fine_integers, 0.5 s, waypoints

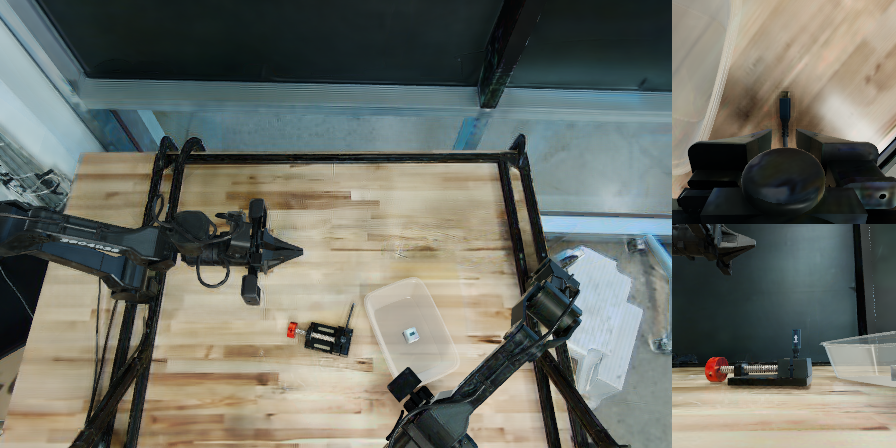R 280 261 30, -13 -12 -98, -64 77 -1, 23. Camera 468 304 1028, 0 -43 -90, -100 0 0
27996,26093,3047,10136,-27990,986,2291

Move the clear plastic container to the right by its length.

27843,25837,7218,7720,-29784,4020,2400
